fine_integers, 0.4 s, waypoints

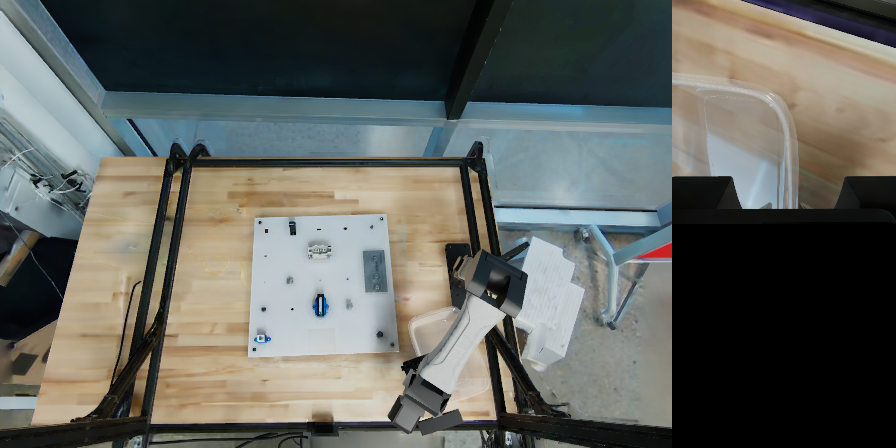R 140 215 44, -30 -11 -95, 90 28 -32, 24. Camera 367 296 1072, -2 -40 -92, -100 1 1
13994,21537,4385,-17357,-23644,4008,2353

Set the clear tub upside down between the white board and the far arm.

14216,21417,4049,-17608,-23482,3826,0
